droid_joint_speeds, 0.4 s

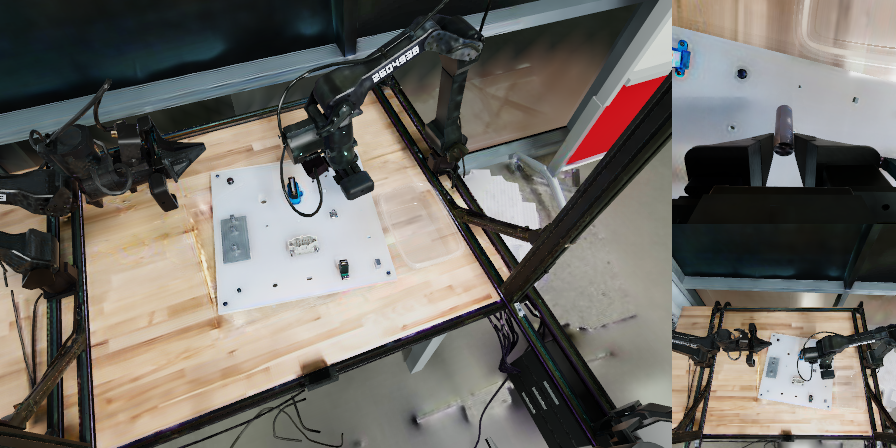R joints 6 97 76 -74 -1 1, 279 35 131, -8 2 -100, -8 100 3, 16. Camera 494 562 856, -19 -50 -84, -94 35 0

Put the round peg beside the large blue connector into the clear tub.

[0.30, -0.18, -0.25, -0.21, -0.06, 0.39, 1.00]
